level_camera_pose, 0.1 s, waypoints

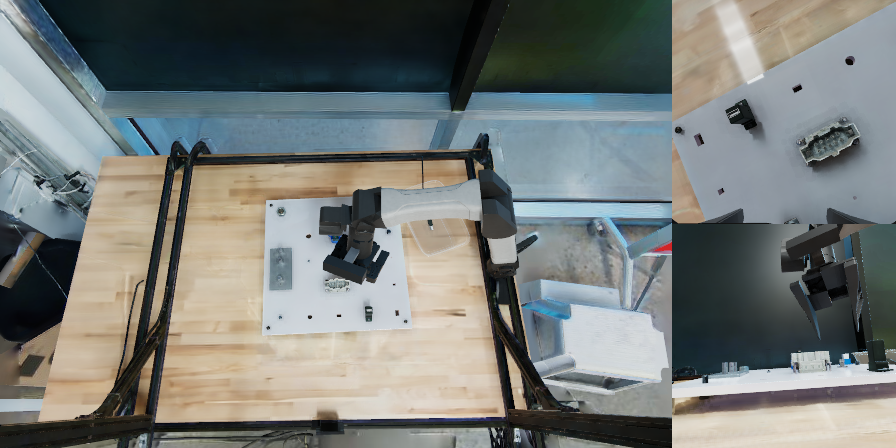R 54 972 308, -7 90 -42, -91 12 40, 71. Camera 1076, -1 92 40, 100 1 0
R514743327493590458409512540071

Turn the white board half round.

R506745322497590456402505518072
